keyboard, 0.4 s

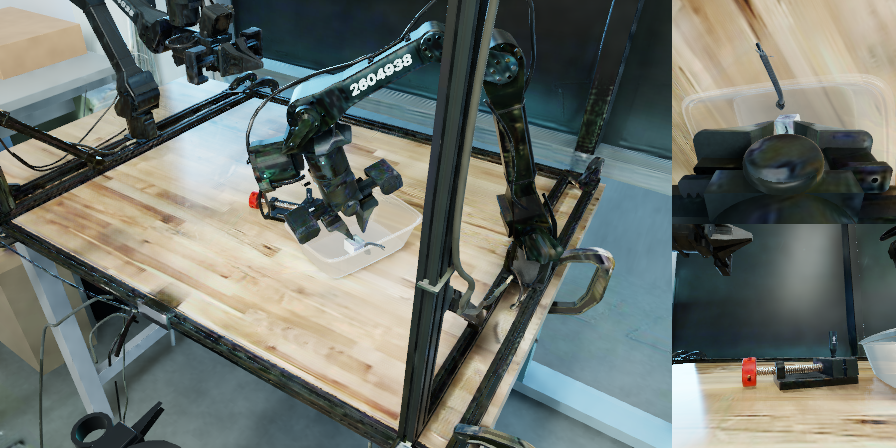R 33 532 727, 29 94 19, -86 34 -38, 19. Camera 601, 0 58 81, 100 0 0

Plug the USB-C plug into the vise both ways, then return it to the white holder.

> d5 f7 z2
